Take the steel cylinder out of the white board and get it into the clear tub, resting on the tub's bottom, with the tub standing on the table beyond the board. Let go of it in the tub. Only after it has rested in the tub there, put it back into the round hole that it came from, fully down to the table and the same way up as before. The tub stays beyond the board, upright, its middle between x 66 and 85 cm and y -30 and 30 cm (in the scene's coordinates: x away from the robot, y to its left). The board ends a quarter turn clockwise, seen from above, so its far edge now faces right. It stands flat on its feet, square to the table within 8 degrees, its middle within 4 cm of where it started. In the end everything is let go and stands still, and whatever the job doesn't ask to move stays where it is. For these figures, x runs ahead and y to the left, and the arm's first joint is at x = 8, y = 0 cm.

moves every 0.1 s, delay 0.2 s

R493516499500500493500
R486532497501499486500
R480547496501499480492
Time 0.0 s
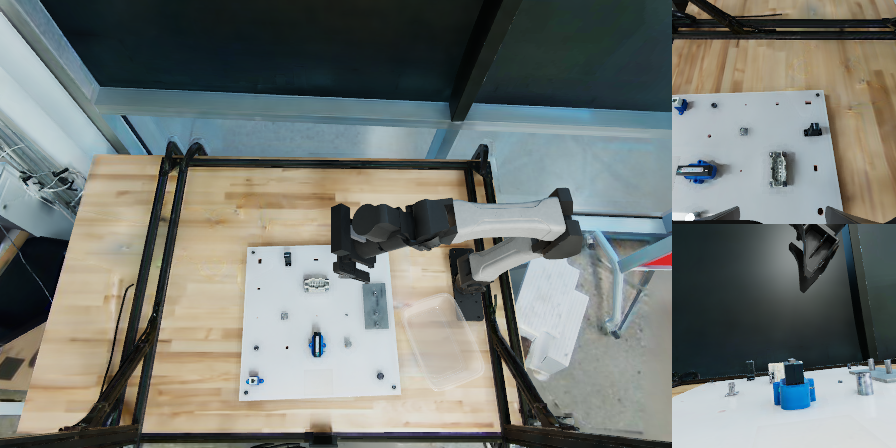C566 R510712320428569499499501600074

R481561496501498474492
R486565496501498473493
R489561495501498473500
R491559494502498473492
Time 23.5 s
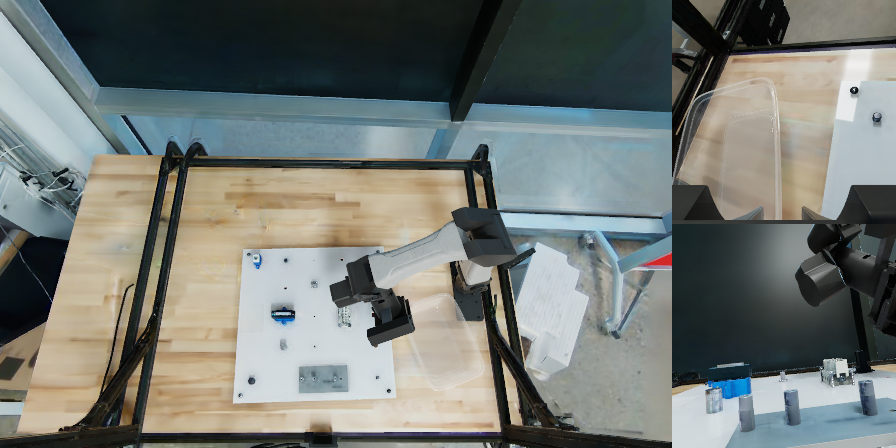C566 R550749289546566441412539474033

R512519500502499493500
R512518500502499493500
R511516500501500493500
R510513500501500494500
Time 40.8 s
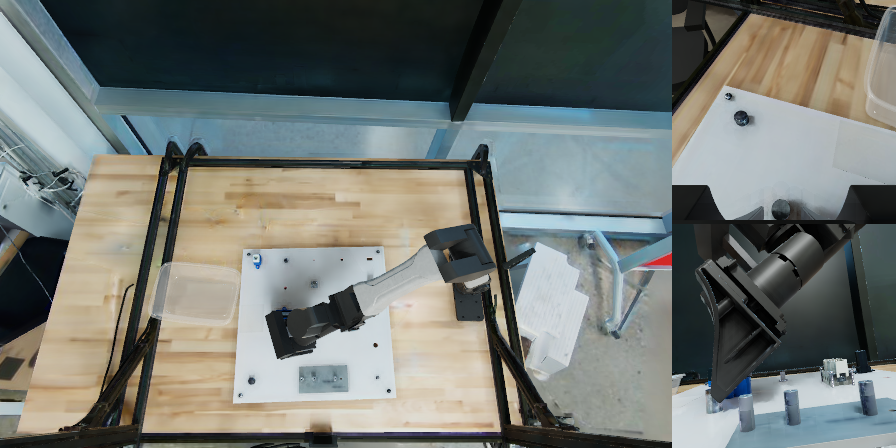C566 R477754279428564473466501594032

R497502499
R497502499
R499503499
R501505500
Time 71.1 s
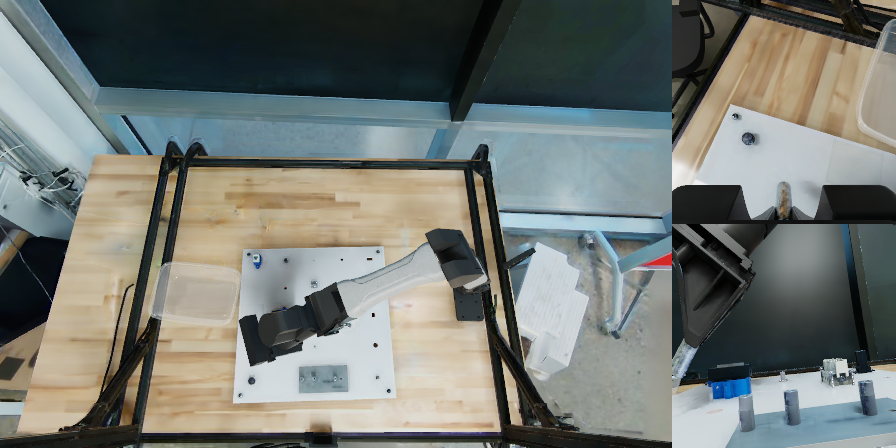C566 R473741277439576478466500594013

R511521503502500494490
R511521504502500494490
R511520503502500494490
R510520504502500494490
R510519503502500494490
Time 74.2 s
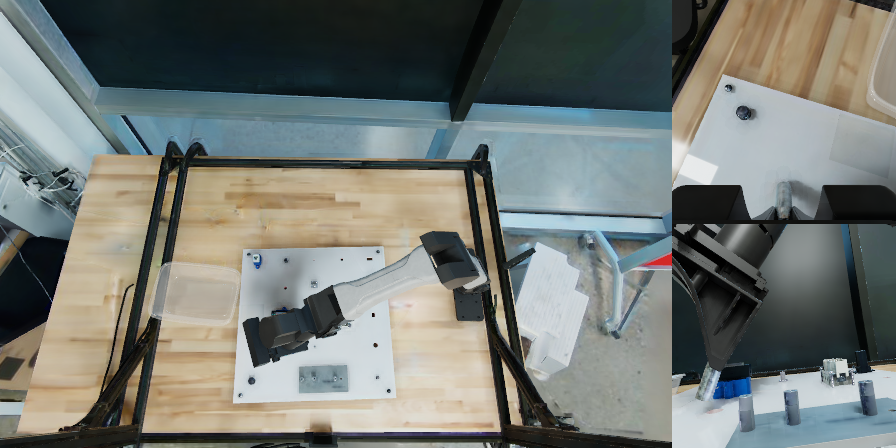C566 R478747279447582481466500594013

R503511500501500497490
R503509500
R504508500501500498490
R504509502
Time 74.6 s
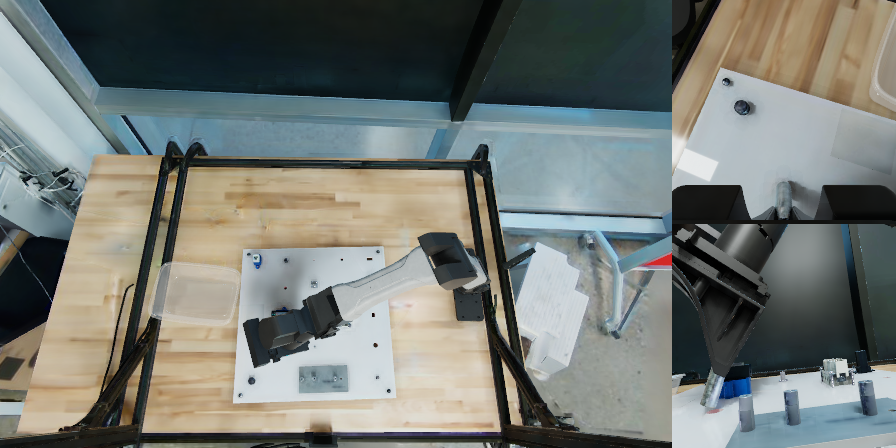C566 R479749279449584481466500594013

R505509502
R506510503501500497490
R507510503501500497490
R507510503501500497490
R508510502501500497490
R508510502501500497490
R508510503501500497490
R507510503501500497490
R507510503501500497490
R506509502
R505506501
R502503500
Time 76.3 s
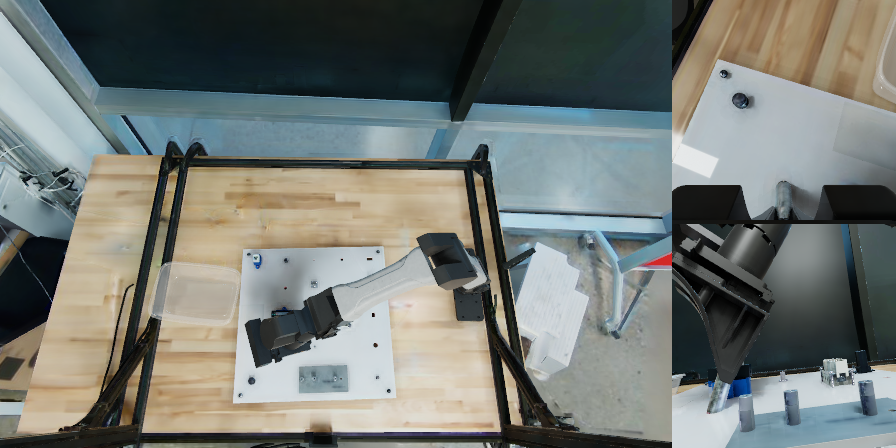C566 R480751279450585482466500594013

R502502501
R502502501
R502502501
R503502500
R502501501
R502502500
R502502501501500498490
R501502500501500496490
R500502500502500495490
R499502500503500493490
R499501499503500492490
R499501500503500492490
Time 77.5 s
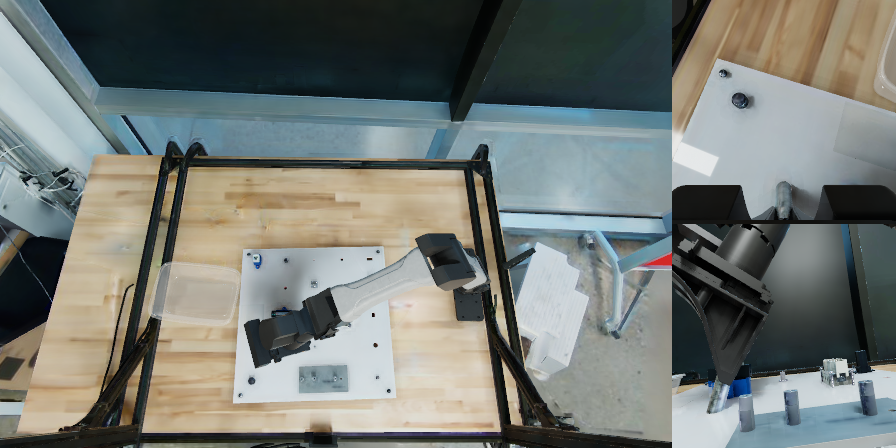C566 R480751279451585482466500594013

R499501500503500492490
R498501499503500492490
R499501499503500492490
R499501499503500492490
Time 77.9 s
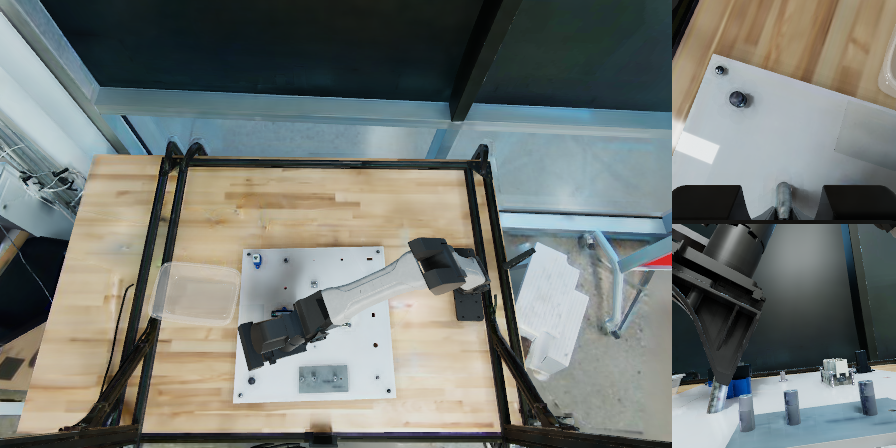C566 R479751279457589485466500594013

R498501499503500492490
R498501499503500493490
R499501499503500493490
R499501499502500494490
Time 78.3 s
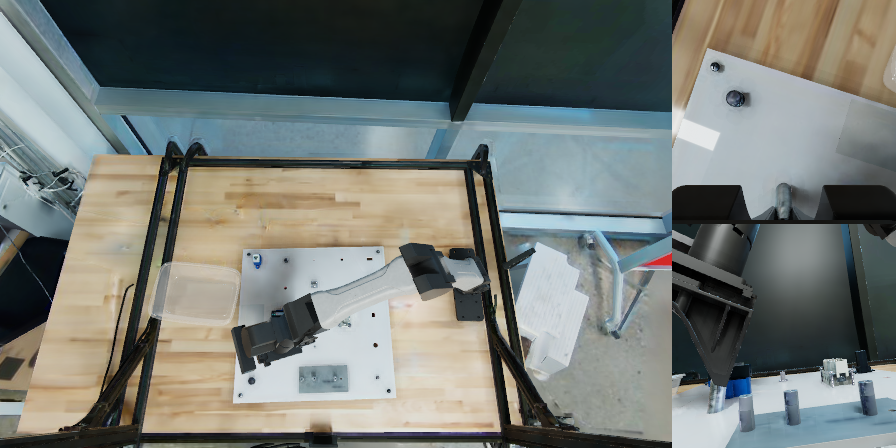C566 R478751279465593487466500594013

R499501500502500494490
R499500500502500495490
R499500500501500496490
R499499499501500497490
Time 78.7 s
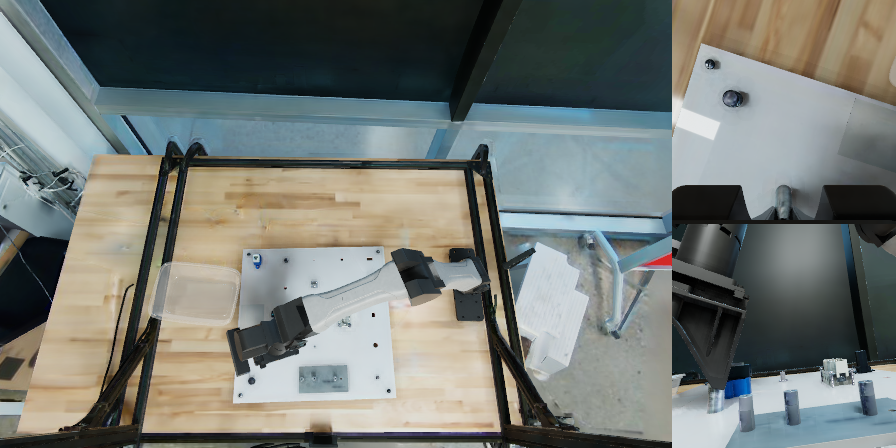C566 R478752279470595489466500594013

R499499499501500497490
hold
R499499500
hold
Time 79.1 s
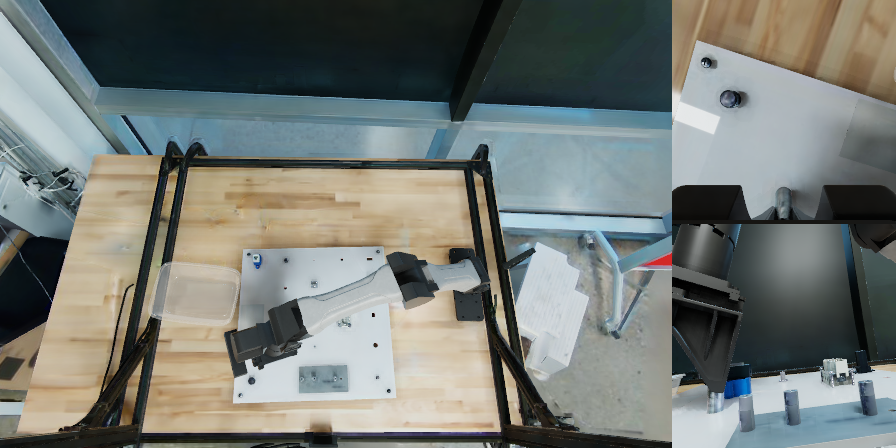C566 R478753279473596490466500594013

R499498499
R498498499
R498498499
R499498499
R500498499
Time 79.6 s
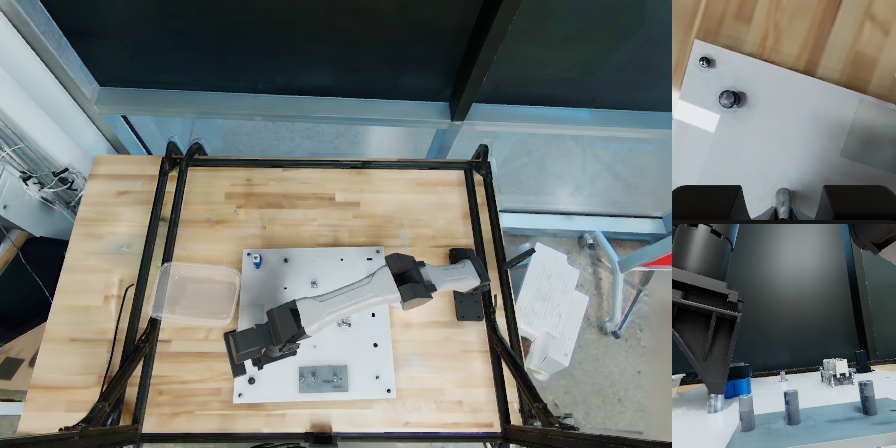C566 R478753279474596491466500594013

R499498499
R499498500
R499498499
hold
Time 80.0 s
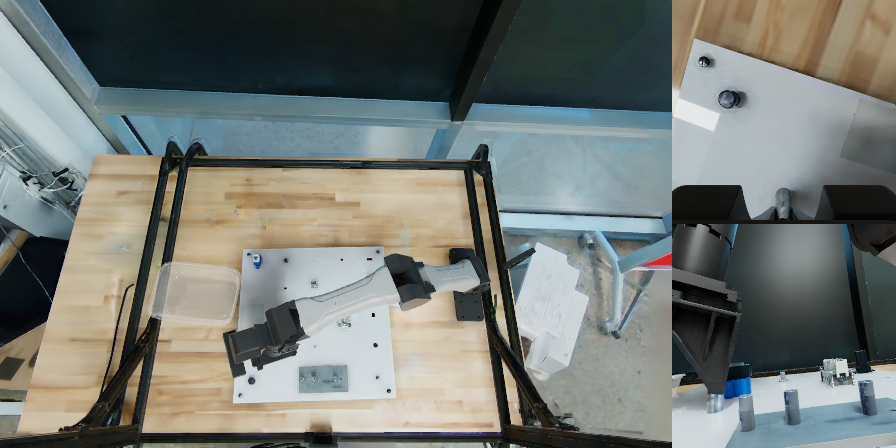C566 R478753279475596491466500594013

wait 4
R499500500
R499502500
R499504500
R499506499
R499508499
R499510499
R498511500
R498511500
R498510500
R499510499
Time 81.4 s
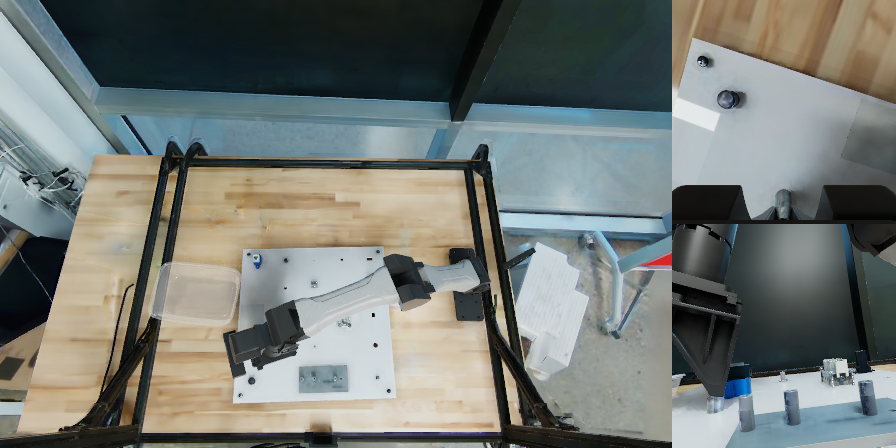C566 R478754279475596491466500594013

R499510499
R499509499
R499508499
R499507499
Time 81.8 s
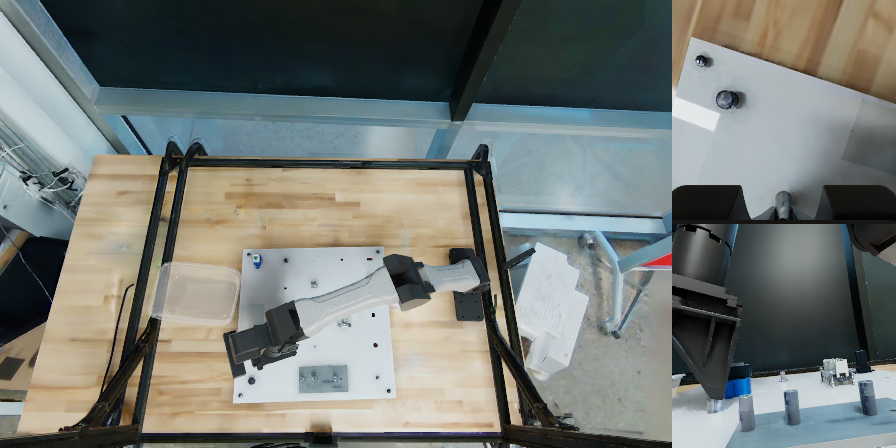C566 R478755279475596491466500594013

R499505500
R499503500
hold
hold
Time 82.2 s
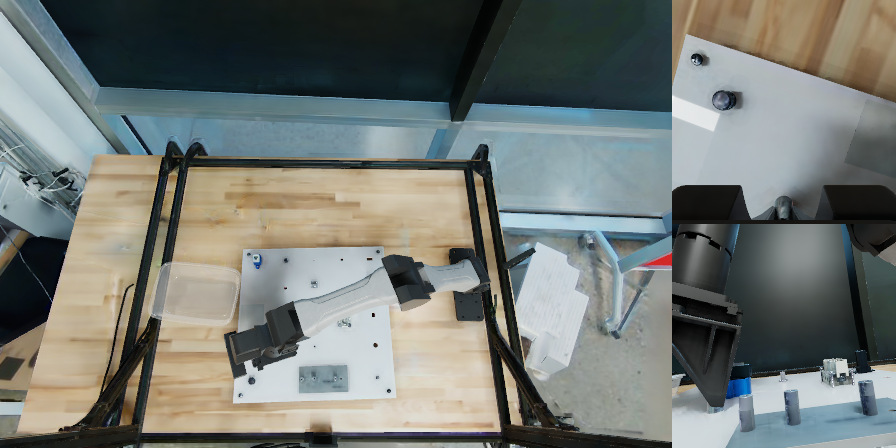C566 R478756279475596491466500594013

hold
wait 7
R499497500500500500514
R499495500500500500513
R499490500500500500527
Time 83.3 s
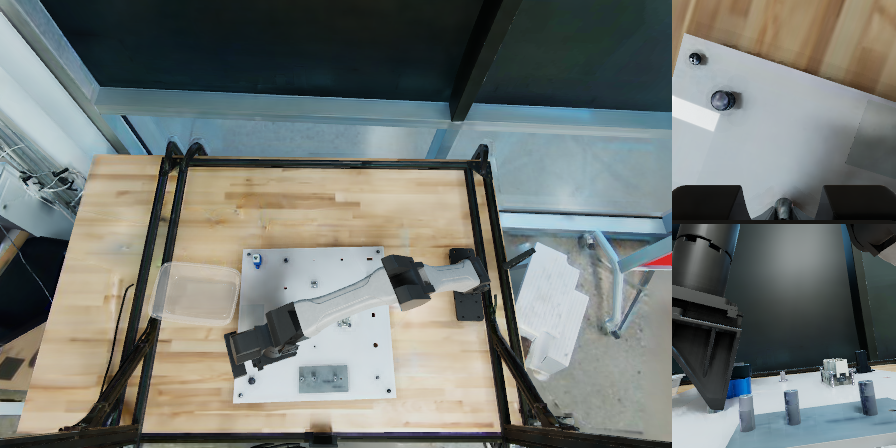C566 R478757279475596491466500594013

R498485499500500501511
R496476499500500502520
R495469499499500503510
R501463501498500506520
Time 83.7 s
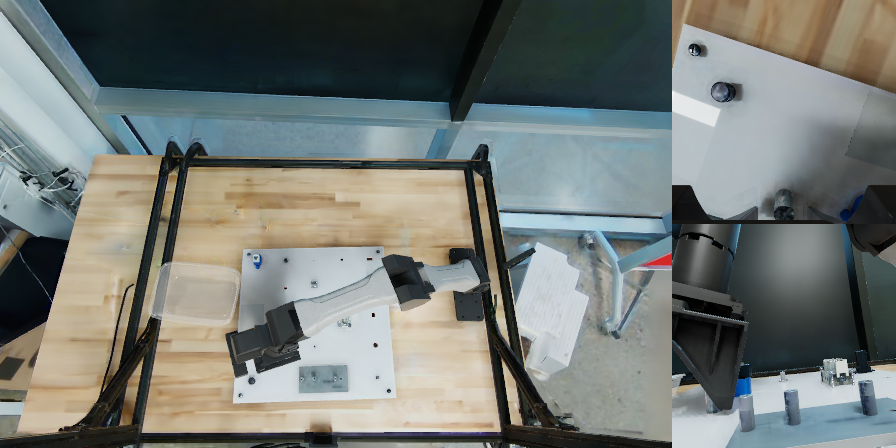C566 R479755279477597491466501594043

R508462504497500508510
R517459507496500512517
R512448505493500520508
R496452499492500522506
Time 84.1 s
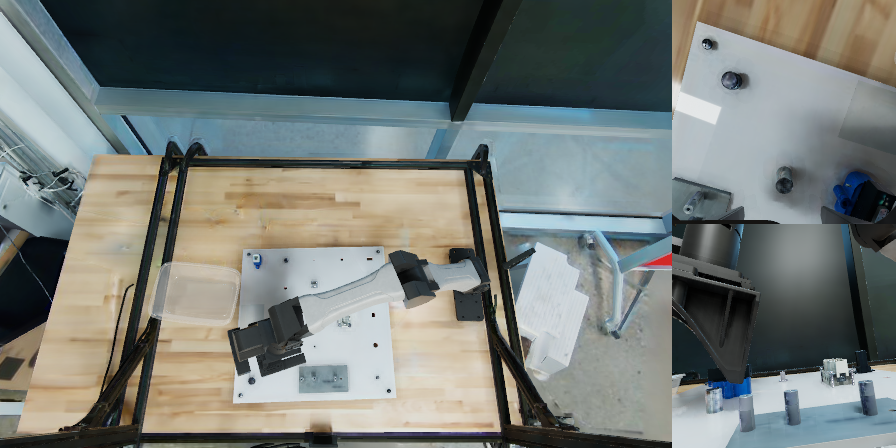C566 R484750281479597492466501594067

R480461494493500520500
R473477491494500516500
R479490493497500510500
R484492494498500508500
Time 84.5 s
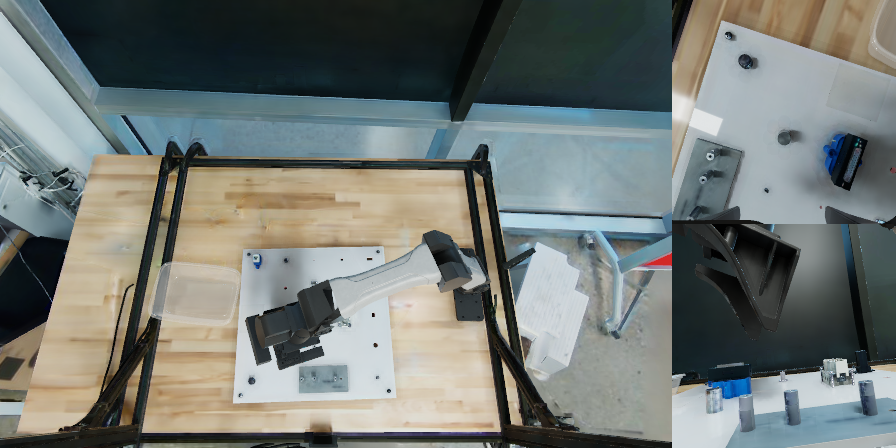C566 R489739283468594488466501594074

R486493495498500507500
R488493497498500506500
R491494498499500504500
R495495499
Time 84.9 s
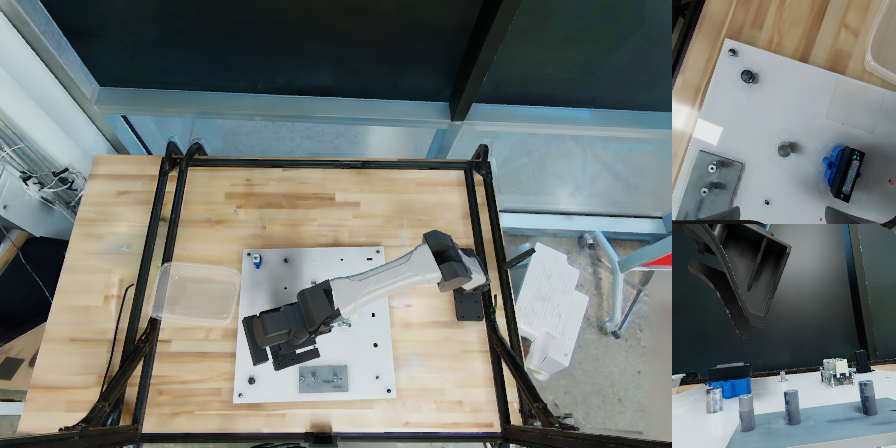C566 R486739282464592486466501594074

R497496499
R498496500
R498496500
R498497500
R499497500
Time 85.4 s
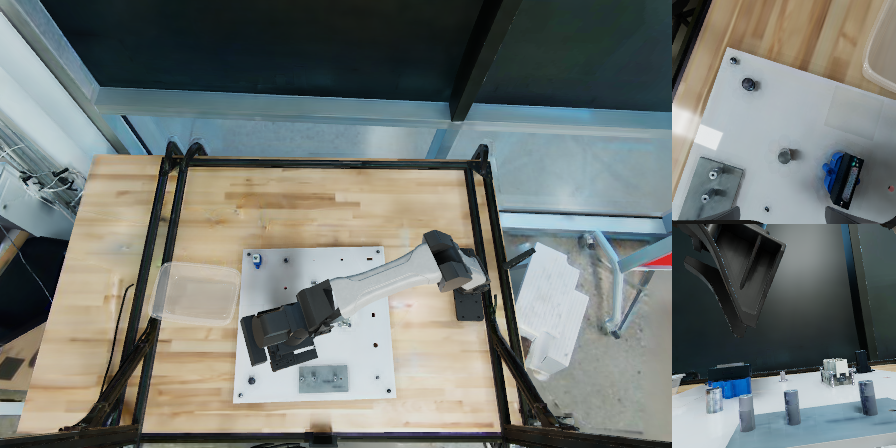C566 R485738281462591486466501594074

hold
hold
R501501501
R501501501
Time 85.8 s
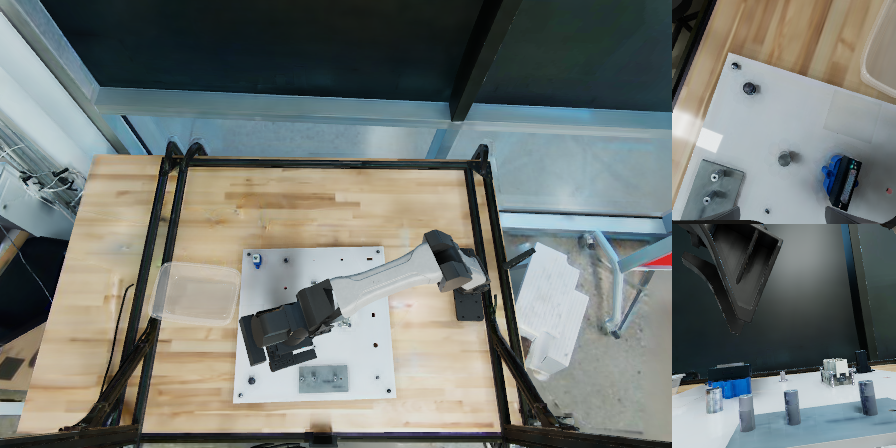C566 R484737281461591485466501594074

hold
R502501501
R502502501
R502502501
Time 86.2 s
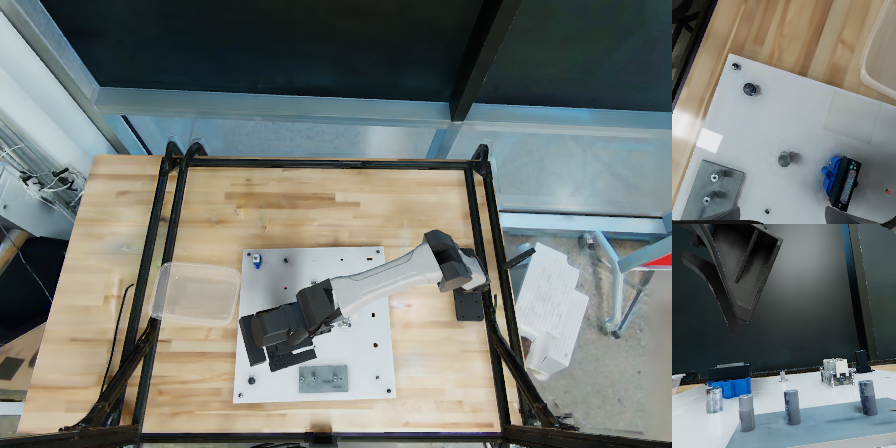C566 R484737281461591485466501594074

R502502500
R502502501
R502502501
R502502501
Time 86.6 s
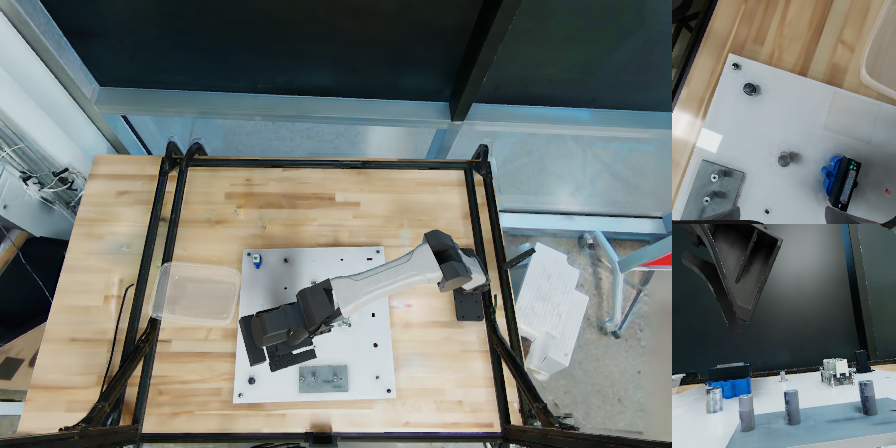C566 R484737281461591485466501594074

R502502500
R502502500
R502502501
R502502501
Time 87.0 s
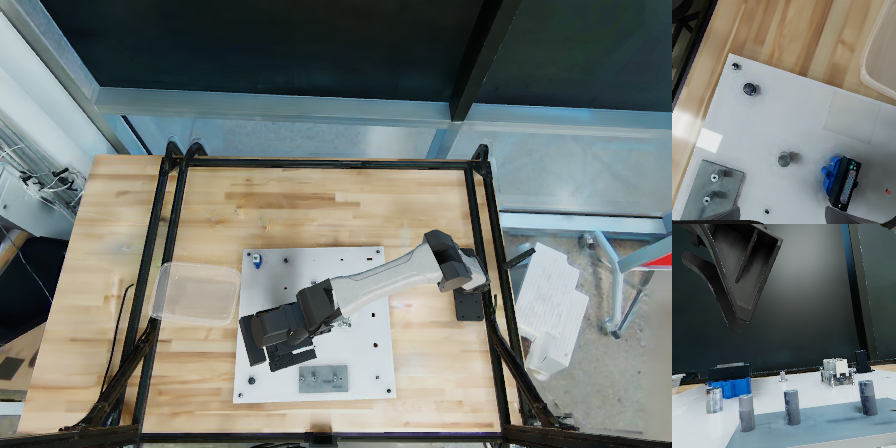C566 R484737281461591485466501594074

R502502501
R502502501
R502502501
done
